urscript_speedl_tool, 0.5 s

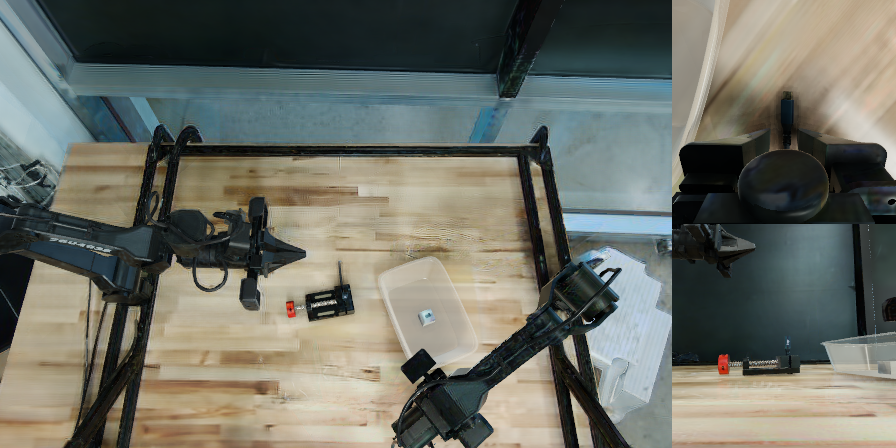R 204 1014 87, 14 98 11, 63 0 -78, 24. Camera 1029, -1 91 42, 100 1 0

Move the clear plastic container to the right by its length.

speedl(in_tool([0.006, 0.000, -0.042, 0.03, -0.01, 0.04]), a=5)
rq_move(177)
